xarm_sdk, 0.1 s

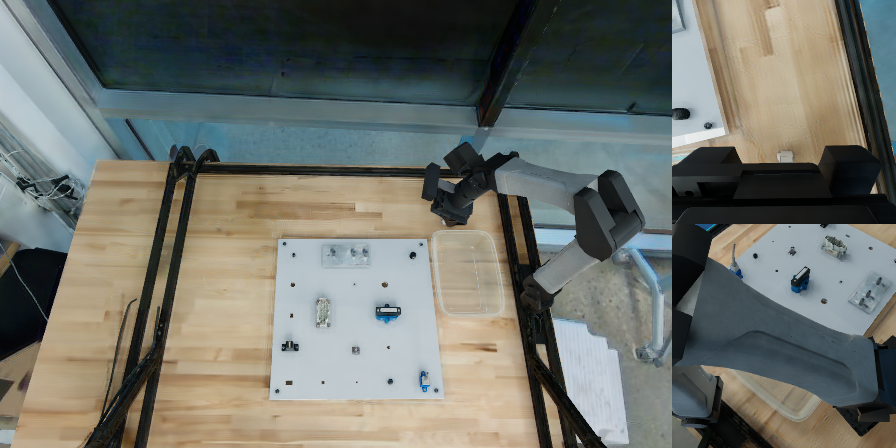R 178 -220 25, 32 -5 -95, -21 -98 -2, 38. Camera 499 298 1039, -1 -44 -90, -100 -1 2
arm.set_servo_cartesian([178.2, -219.9, 25.1, -178.6, -18.8, -12.6])
arm.set_gripper_position(435)

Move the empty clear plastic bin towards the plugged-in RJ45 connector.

arm.set_servo_cartesian([173.3, -211.4, 60.3, -176.7, -17.4, -12.7])
arm.set_gripper_position(465)
